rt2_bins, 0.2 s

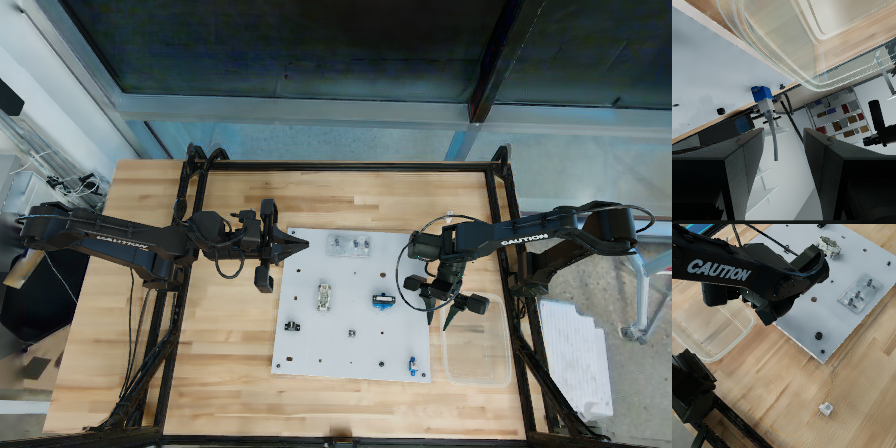R 241 115 107, 18 83 -53, -86 40 33, 32. Camera 467 290 1047, 1 -41 -91, -100 -2 -1

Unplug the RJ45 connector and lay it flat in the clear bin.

0 138 139 126 137 108 146 150
